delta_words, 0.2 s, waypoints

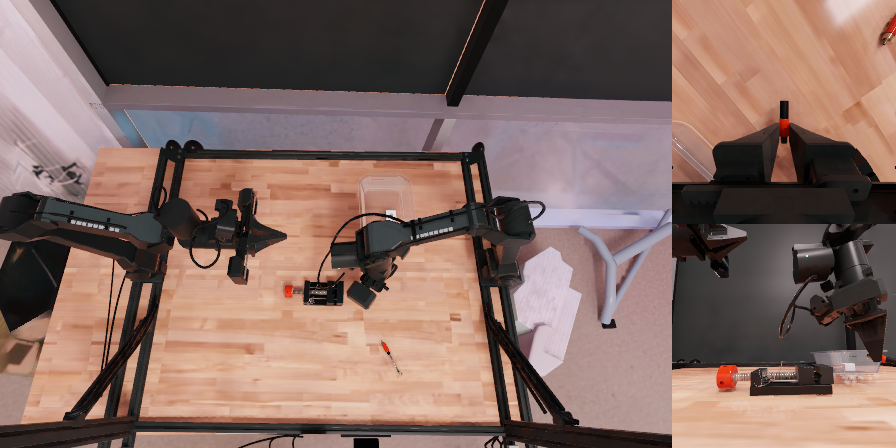R 153 969 276, 14 99 -8, -59 2 -80, 9. Camera 1017, 4 91 41, 100 -5 0

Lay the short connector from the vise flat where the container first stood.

R right 4 down 13 away 1 tipnear 5 tipright 7 close 9
